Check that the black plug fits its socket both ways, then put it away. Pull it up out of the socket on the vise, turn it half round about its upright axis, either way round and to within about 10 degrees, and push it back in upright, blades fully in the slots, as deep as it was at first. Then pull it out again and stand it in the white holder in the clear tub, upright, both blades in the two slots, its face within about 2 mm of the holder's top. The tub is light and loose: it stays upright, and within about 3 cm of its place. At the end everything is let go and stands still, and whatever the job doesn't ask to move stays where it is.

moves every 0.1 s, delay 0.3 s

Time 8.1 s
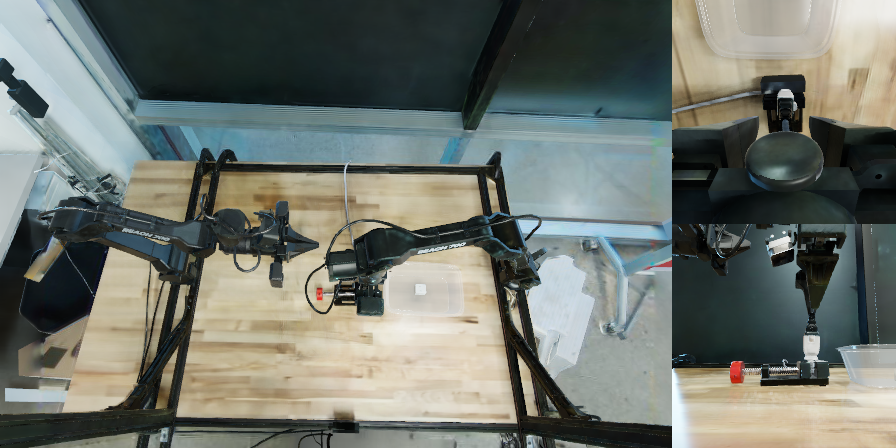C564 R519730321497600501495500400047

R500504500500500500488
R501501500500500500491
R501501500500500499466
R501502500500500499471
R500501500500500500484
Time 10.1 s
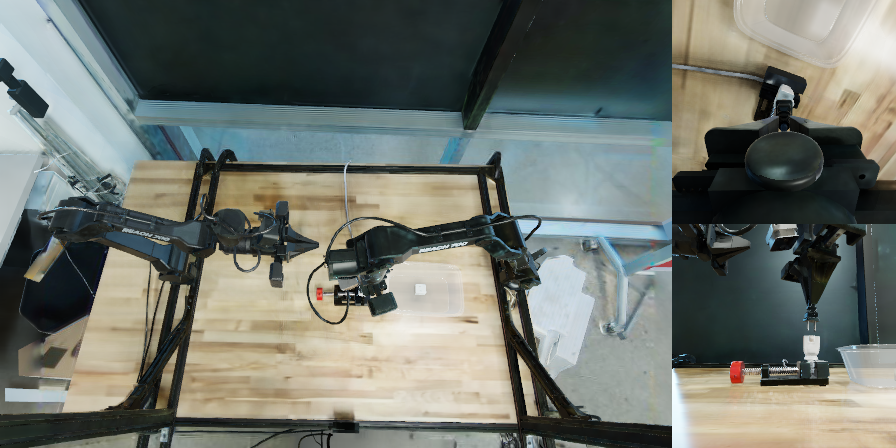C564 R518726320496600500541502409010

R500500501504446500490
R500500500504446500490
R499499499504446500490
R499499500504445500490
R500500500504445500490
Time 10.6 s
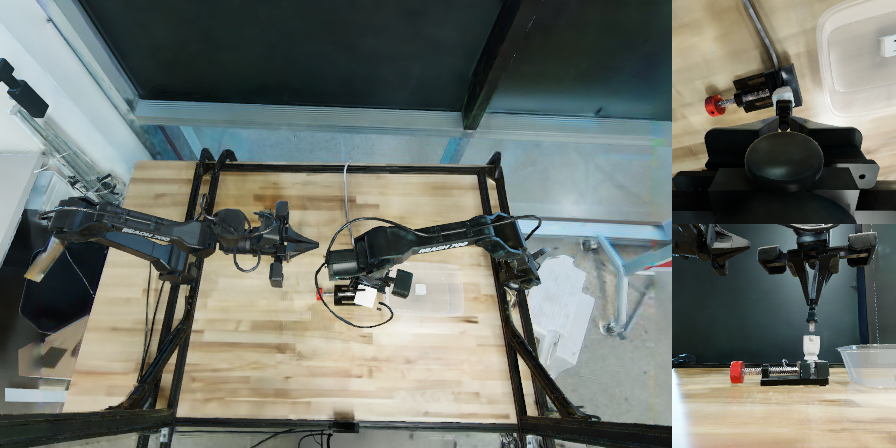C564 R517727320497600501596503471010

R500500500504446500490
R500500499504446500490
R499500500504446500490
R499500500504446500490
R500499499504446501490
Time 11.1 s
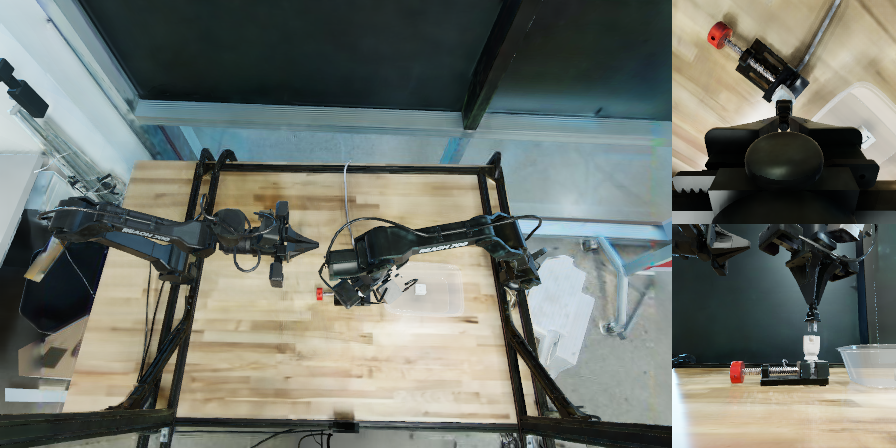C564 R517726319496600501573502569010

R500500499502467500490
R500500499501489500490
hold
hold
hold
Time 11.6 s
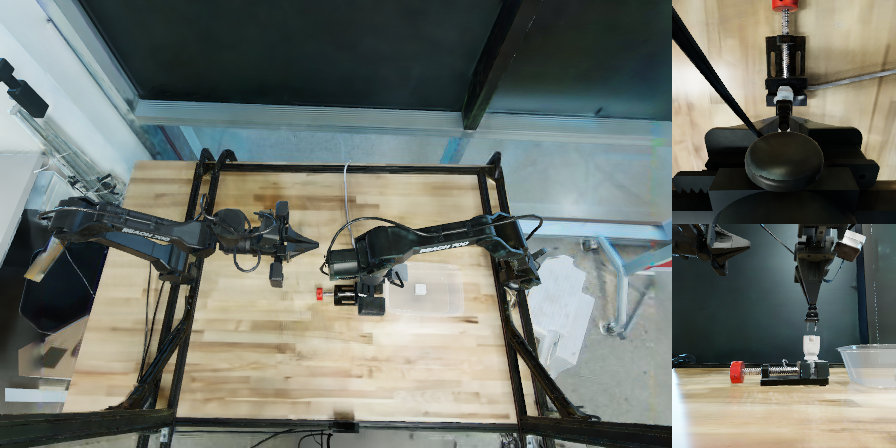C564 R517726318495600501503499600010

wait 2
R499502500
R500504501
R499505501
R500505500
R500507500
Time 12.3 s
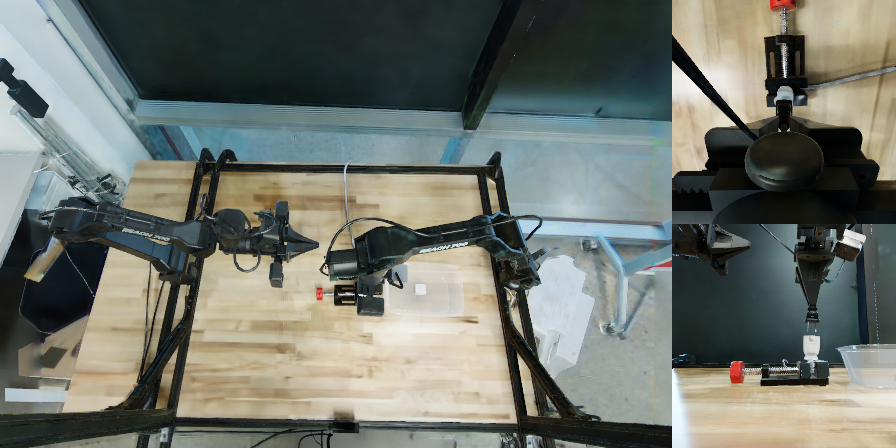C564 R517727318495600501505499600010

R500508500
R500505500
R500504500
R500505500
R500505500
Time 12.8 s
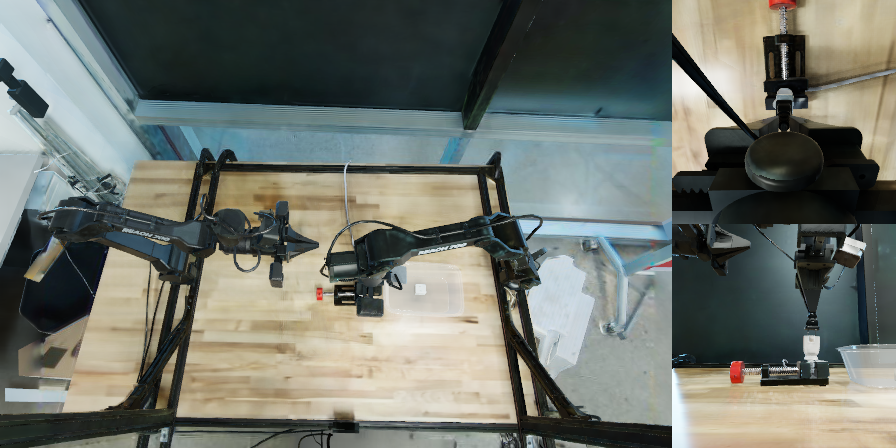C564 R517730318495600501505499600010

R500505500
R500507500
R500506500
R500504500
hold
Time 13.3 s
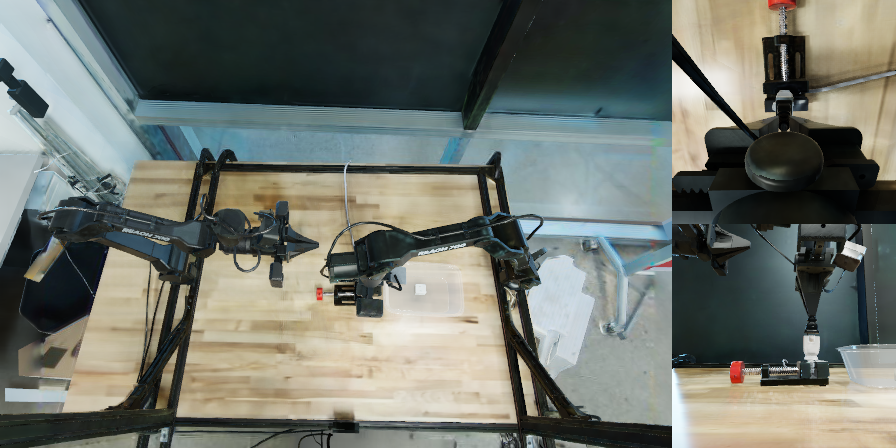C564 R517732319495600502505499600010

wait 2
R501495500
R501489500
R501485500
R500483500
R503488500500508501490
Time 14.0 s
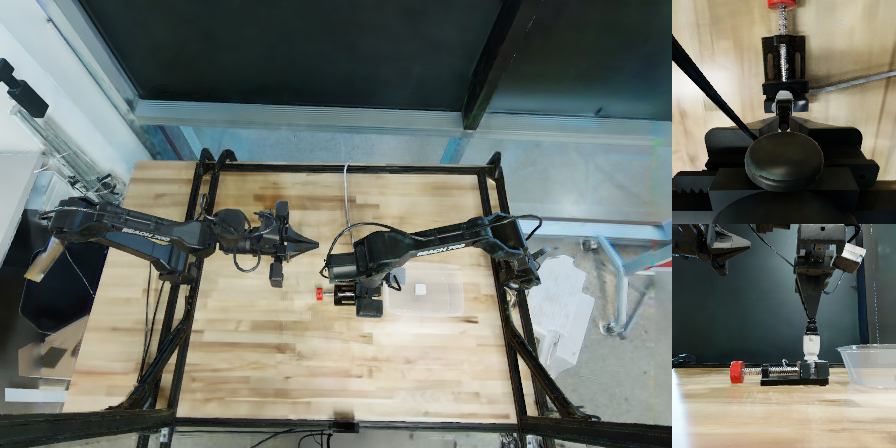C564 R517732319495600502505499600010

R505492501500516500490
R511495501499521500490
R515494503499521500490
R521496503500520500490
R523497503500520500490
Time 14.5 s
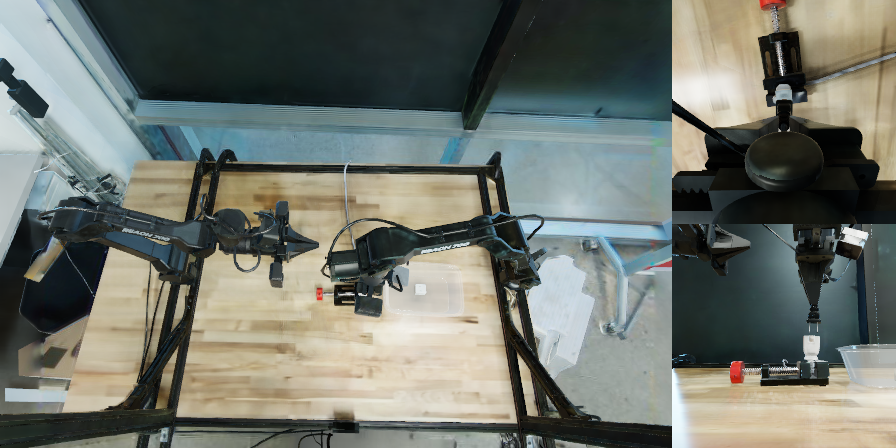C564 R519727319496600502519499598010

R527499504500520501490
R529499504499520501490
R531502504499520500490
R532504504499520500490
R532507505499521501490
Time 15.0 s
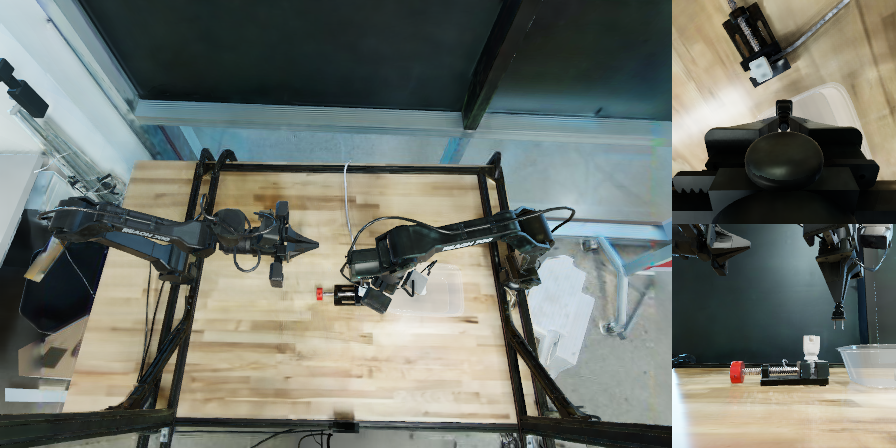C564 R530725320497600504552498586010

R532509504499521501490
R530511504498521501490
R528513504498520500490
R515507502499511500490
R513508501499511500490
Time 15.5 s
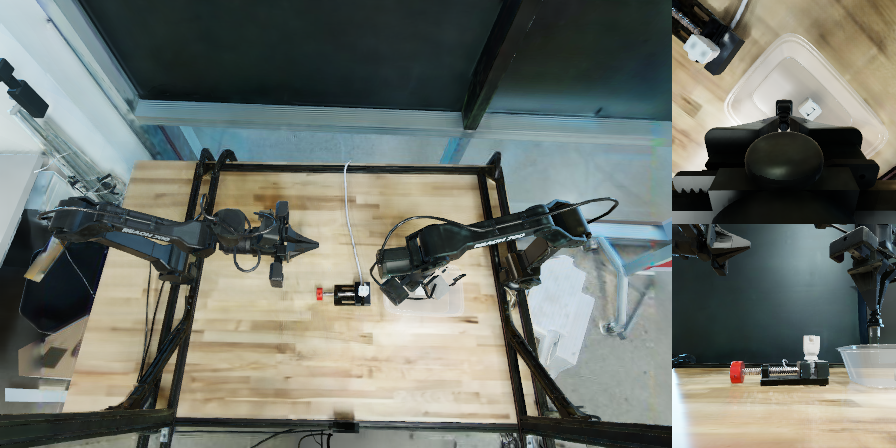C564 R546729322498600504578499562010

R513509502499514501490
R513509502499513500490
R509508501499512501490
R507508500499512501490
R506508501499512500490
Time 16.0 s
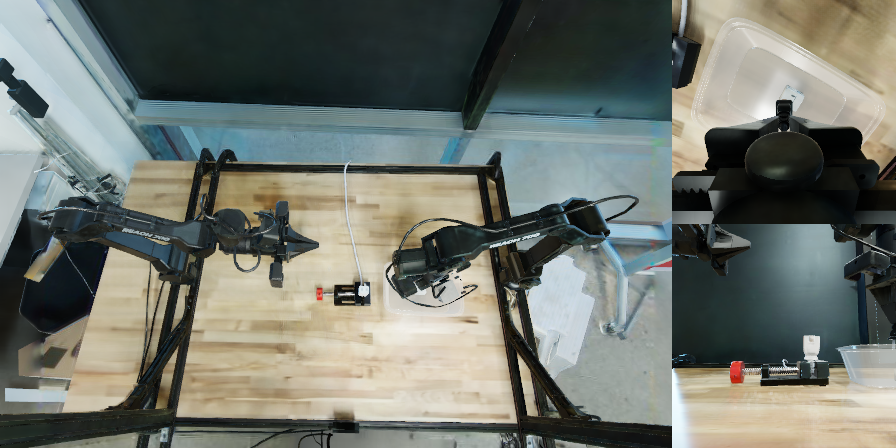C564 R555734324499600504592499540010

R503505501499508500490
R501504500498508501490
R500504500498509501490
R500505499499510500490
R501505500499510500490
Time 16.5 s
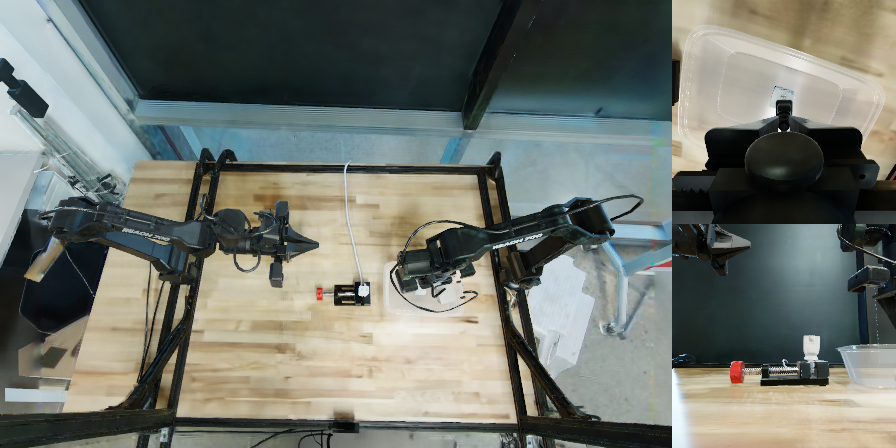C564 R558738324499600503597500524010

R500504500499514500490
R500503500498518500490
R499501499498512500490
R500501500499504500490
hold
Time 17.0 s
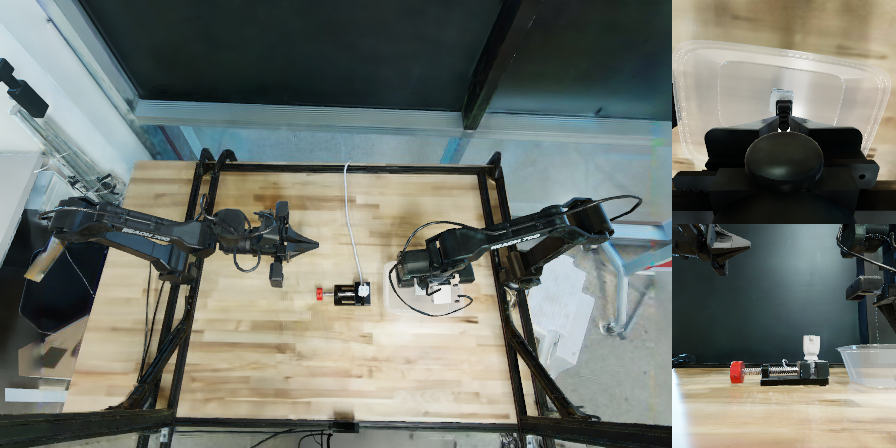C564 R558740324499600501600501507010

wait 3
R498501500
R497503501
R497504500
R499505500
R500506500
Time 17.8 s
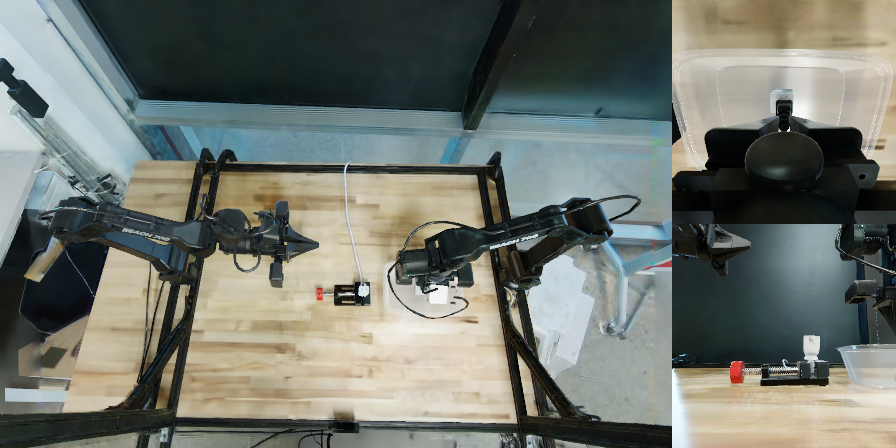C564 R558741324500600500600500496010

R500507500
R500504500
R500504500
R500505500
R500505500
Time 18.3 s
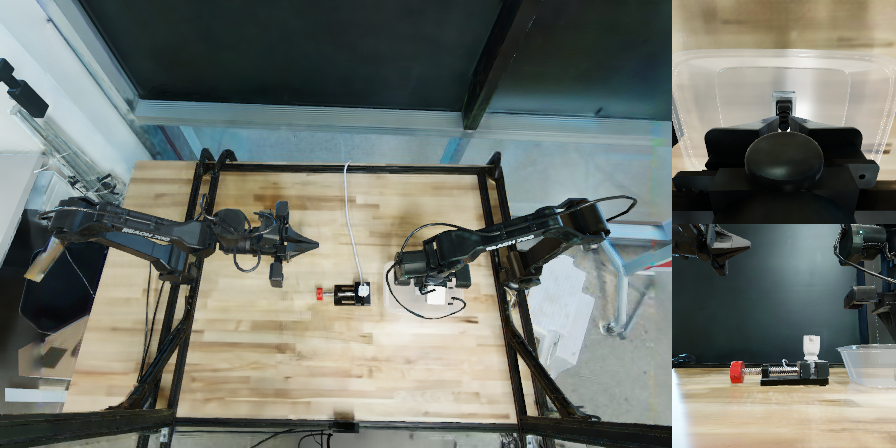C564 R557743324499600500600501496010

R500505500
R500506500
R500504500
hold
hold
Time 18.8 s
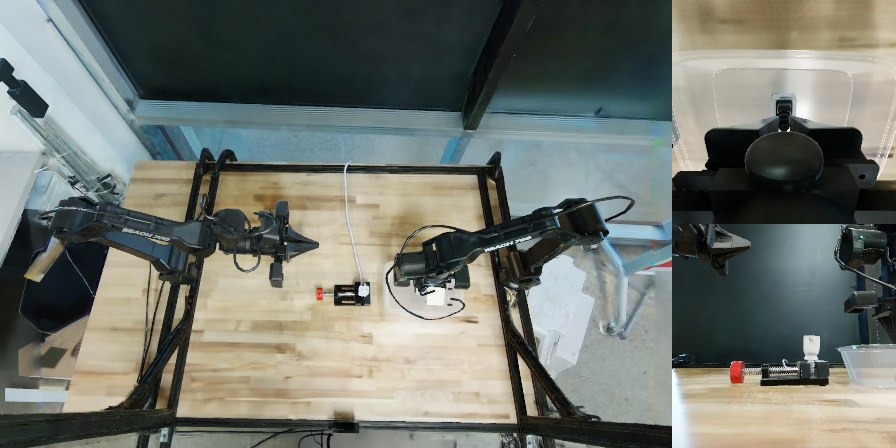C564 R557746324499600500600501496010

hold
hold
R500501500500500500526
R500501500500500500526
R500501500500500500521
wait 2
R501502500
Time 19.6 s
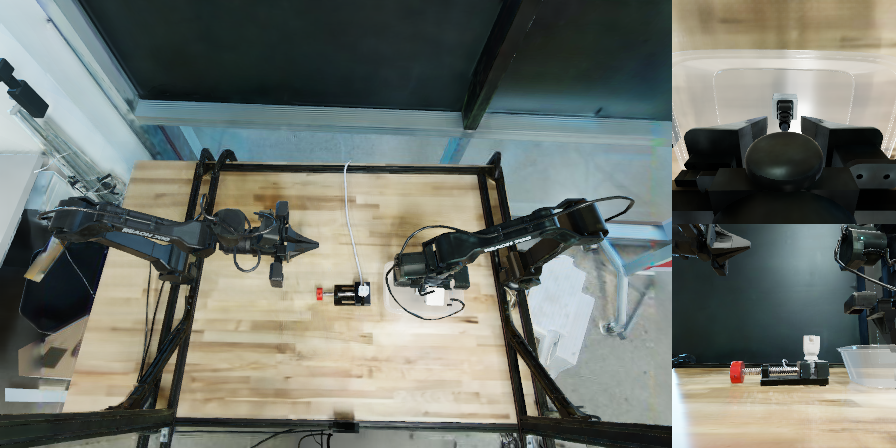C564 R557746324499600500600501496032

hold
R500491500500500500513
R501481500500500500513
R499465500500500500520
R500455500500500500513
R500450500500500500518
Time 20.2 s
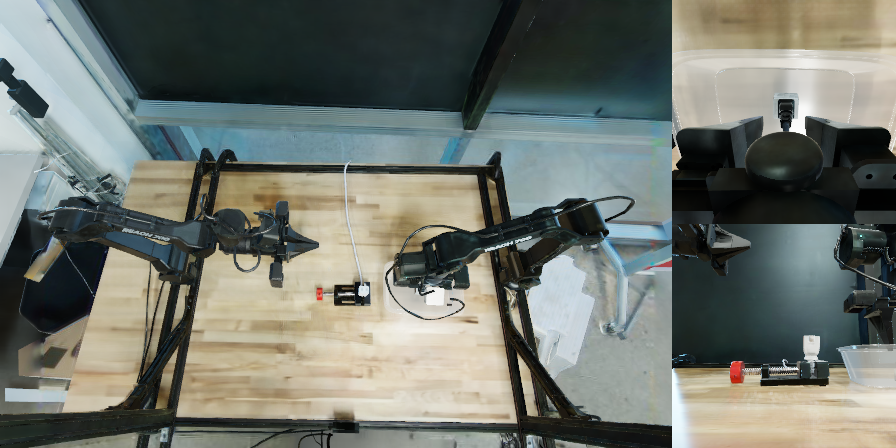C564 R557744324499600500600501496043

R501450501500500500511
R500470500500500500507
R500490500
hold
hold
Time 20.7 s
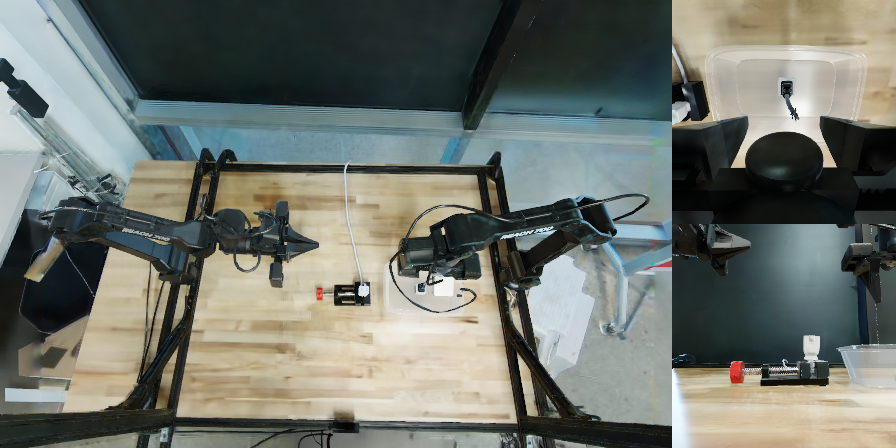C564 R557723324499600500600501496069

hold
hold
hold
hold
hold
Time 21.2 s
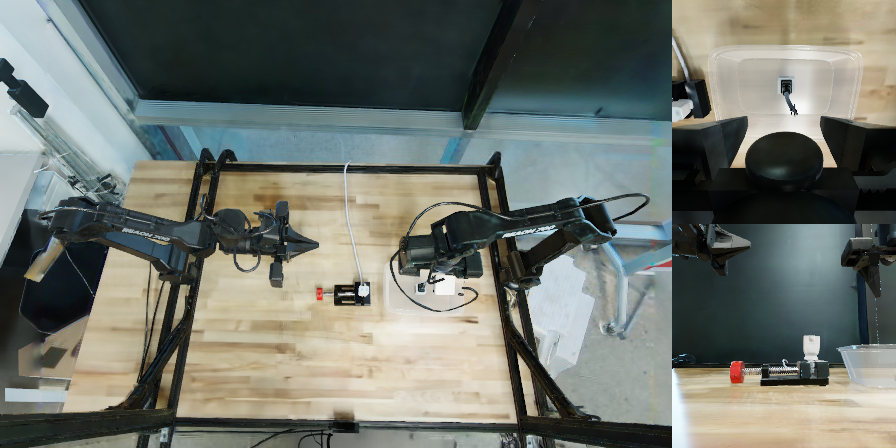C564 R557722324500600500600500496069

hold
hold
hold
hold
hold
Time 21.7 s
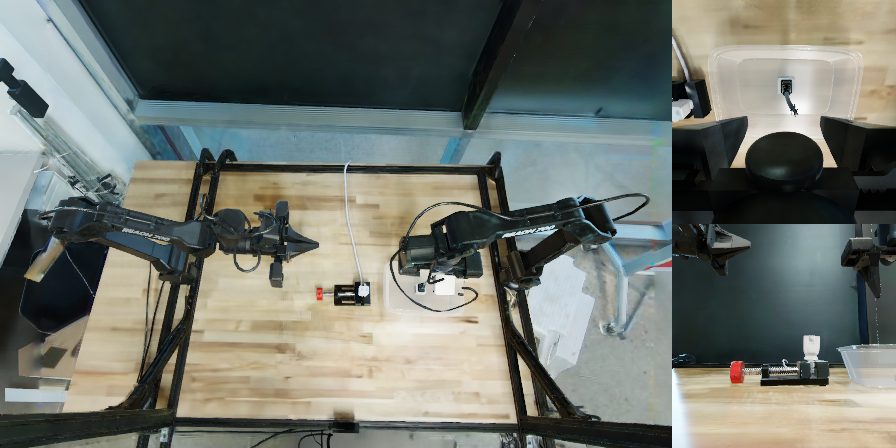C564 R557722324500600500600500496069

hold
hold
hold
hold
hold
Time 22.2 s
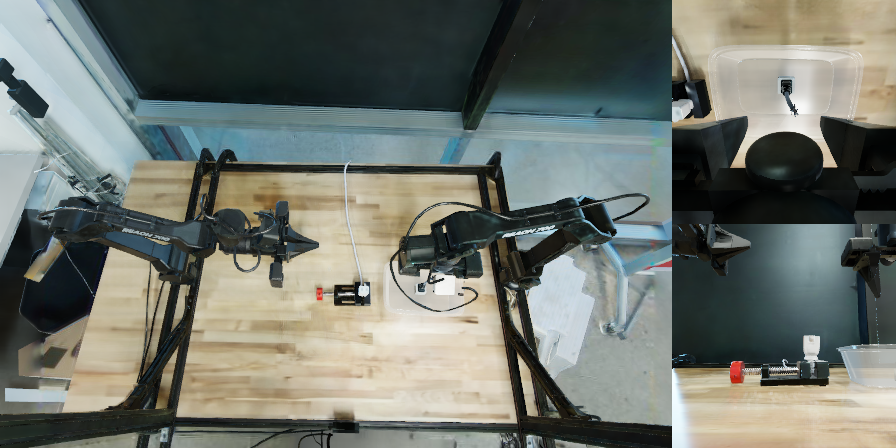C564 R557722324499600500600501496069

done
